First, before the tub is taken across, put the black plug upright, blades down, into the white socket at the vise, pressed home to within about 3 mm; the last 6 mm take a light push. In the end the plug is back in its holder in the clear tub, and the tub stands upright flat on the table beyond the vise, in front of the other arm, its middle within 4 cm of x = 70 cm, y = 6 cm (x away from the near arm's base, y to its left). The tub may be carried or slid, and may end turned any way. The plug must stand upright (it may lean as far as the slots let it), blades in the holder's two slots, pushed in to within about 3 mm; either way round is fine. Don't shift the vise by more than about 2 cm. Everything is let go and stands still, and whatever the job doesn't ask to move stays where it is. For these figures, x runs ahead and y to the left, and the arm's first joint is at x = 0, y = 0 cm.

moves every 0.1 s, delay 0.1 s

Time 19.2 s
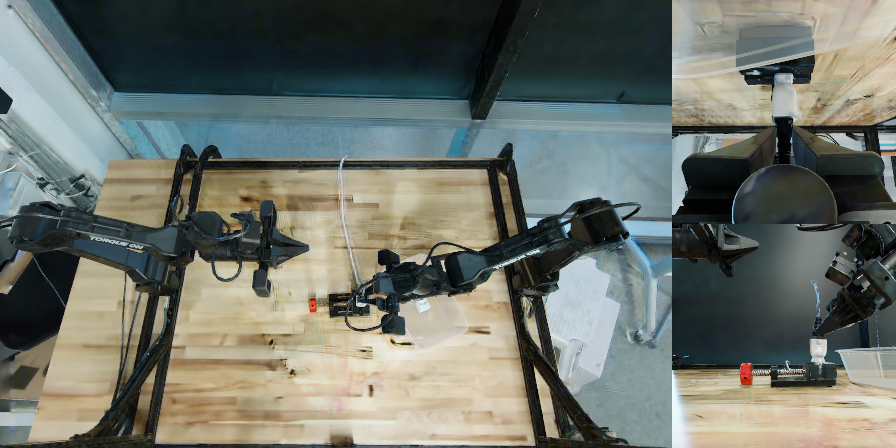C565 R514735312423564500499499400017

R498499500501500489500
R497497500501500488500
R498497500501501488500
R498497500500500493478
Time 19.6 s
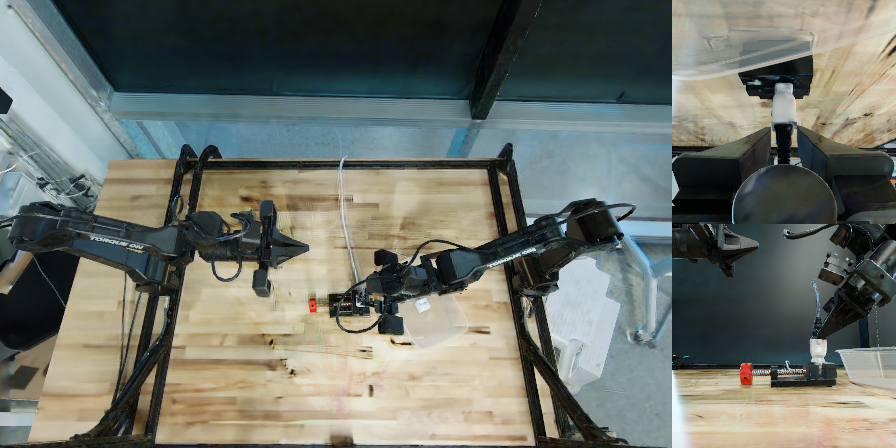C565 R514736312434575501499500400021

R498496500500500499478
R498497500500500501486
R498497500500500501486
R498497500500500501486
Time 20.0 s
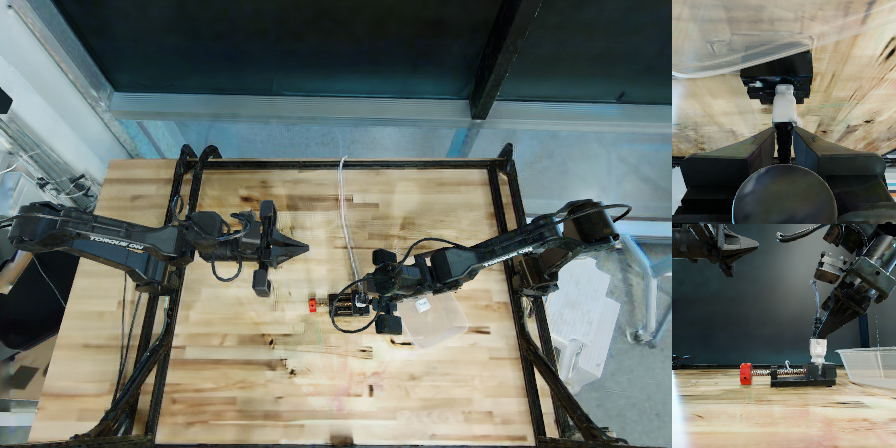C565 R514736312438579501499500400014

R498490500
R498484500
R503478500
R508477500499499501490
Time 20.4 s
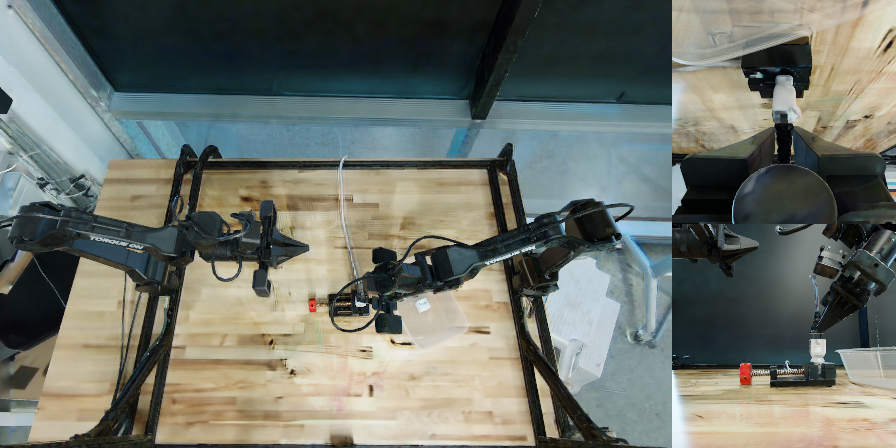C565 R514732312438578501499500400014

R521483500499497501490
R531491501500496501490
R531498501500496500490
R531499501500496500490
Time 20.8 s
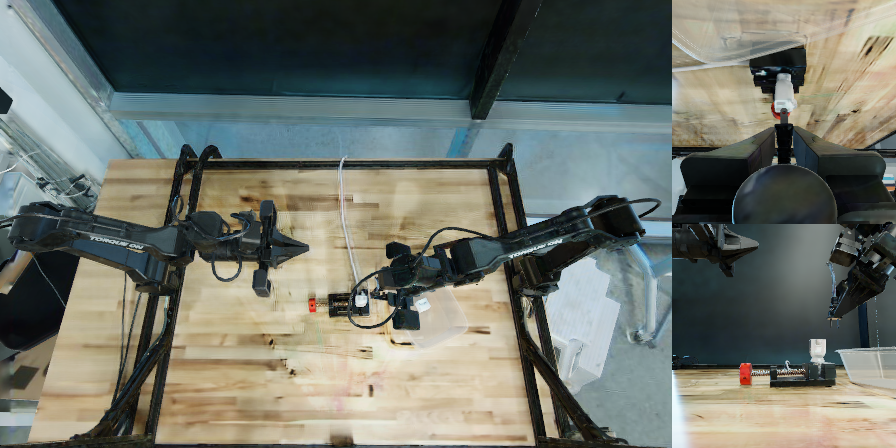C565 R523727312437578498502500400014

R534498501500496500490
R537499501500496500490
R524500500
R522506500499497500490
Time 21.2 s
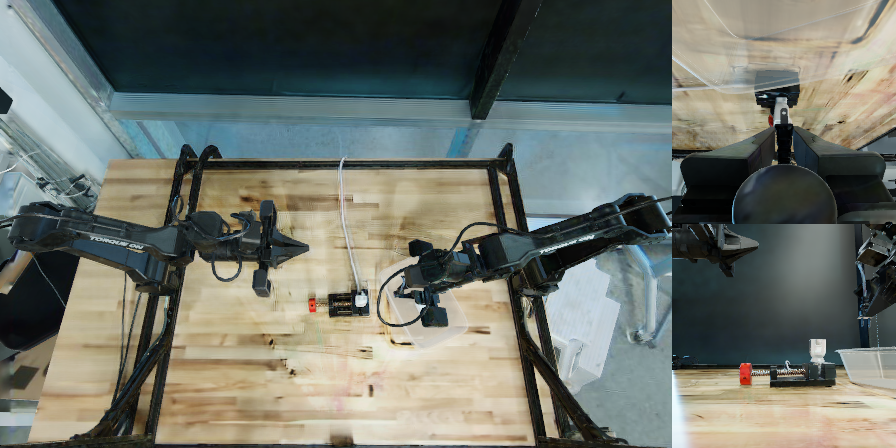C565 R536727313438578495507499400014

R527511501499496501490
R530513501500496500490
R521515500500497500490
R514517500500497501490
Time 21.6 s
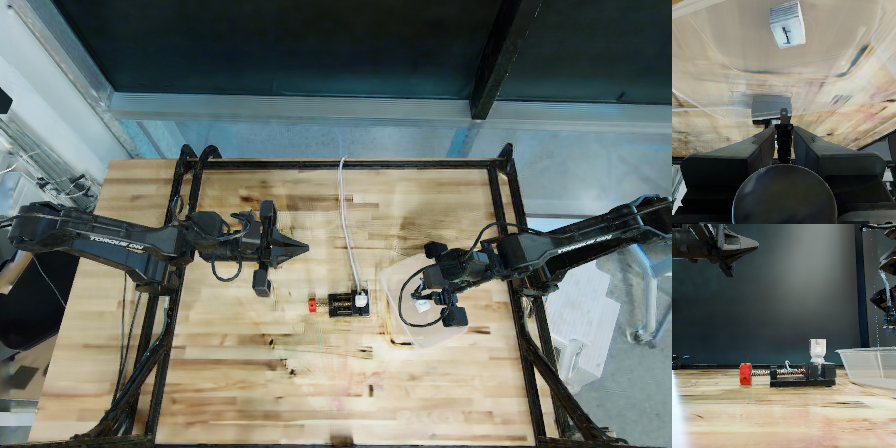C565 R546732313438578491512499401014

R510517500
R507512500500498501490
R505508500
R503507500
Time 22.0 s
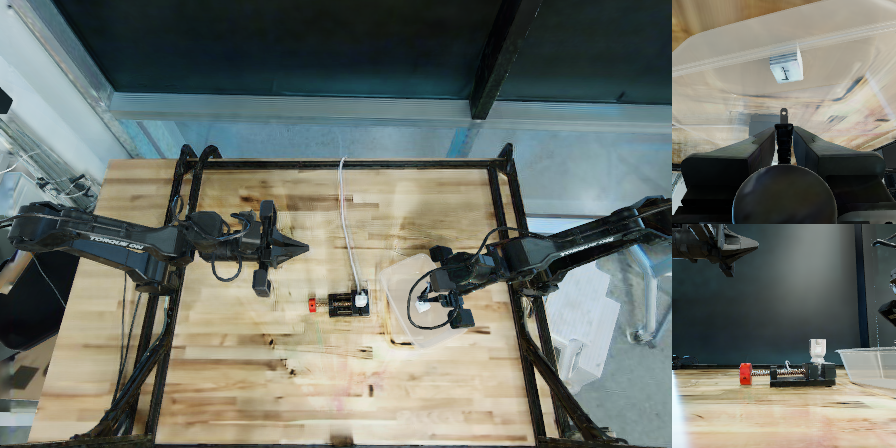C565 R551738313438578490515499401014

R501507500
R500506500
R500505500
R500504500
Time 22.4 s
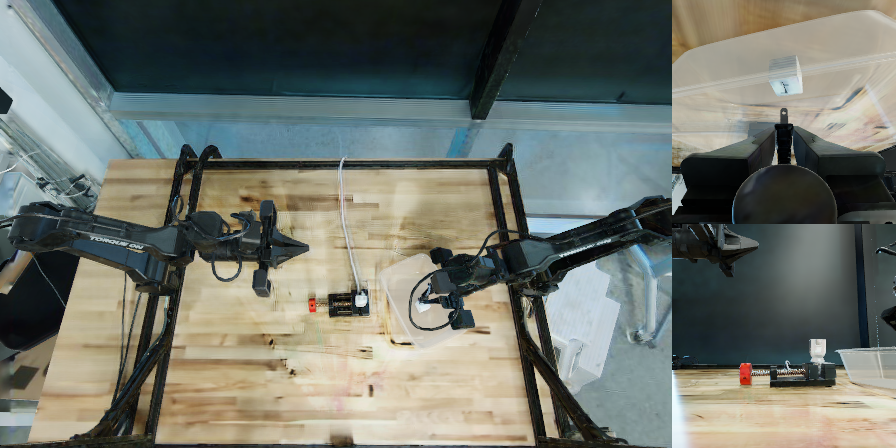C565 R551741313438578489515499401014

R501505500
R500505500
R500503500
hold
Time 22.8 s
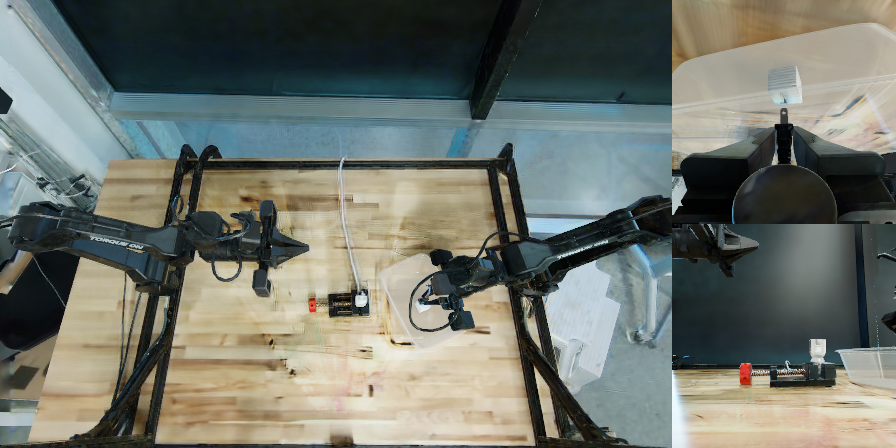C565 R552743312438578489516499401014

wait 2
R499498500
hold
R501503501
R503507502
R503506501
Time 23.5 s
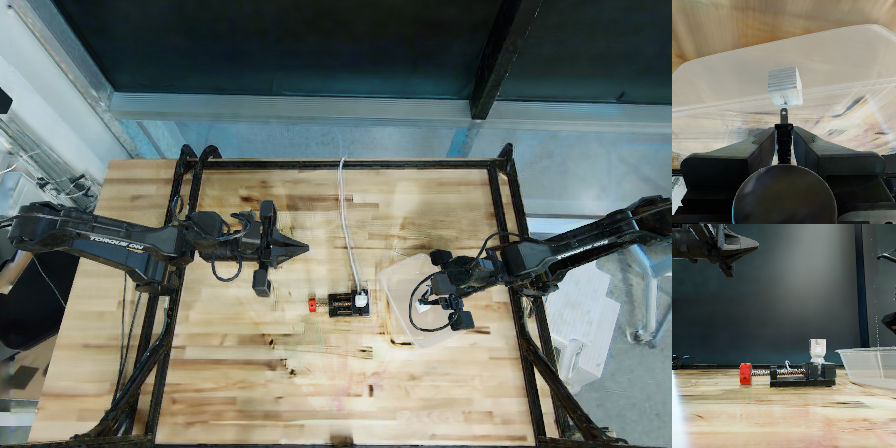C565 R552744313438578490515499401014

R502505500
R500505500
R500506500
R500505500
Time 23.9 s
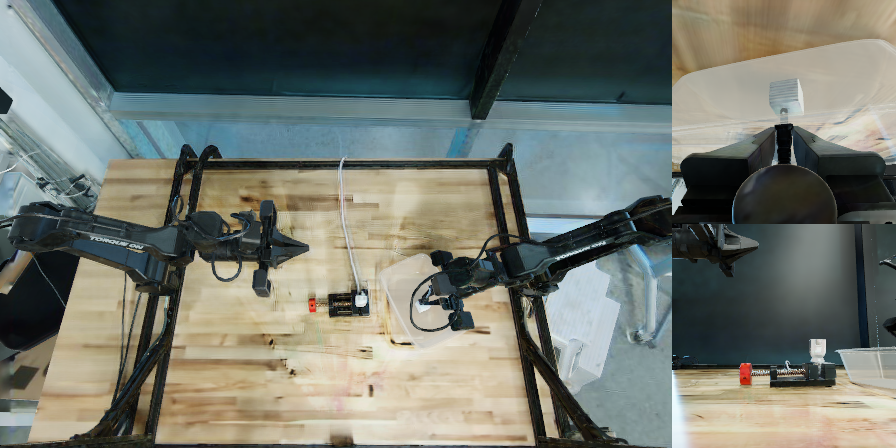C565 R552746313438578490515499401014

R501506500
R500506500
R500504500
hold
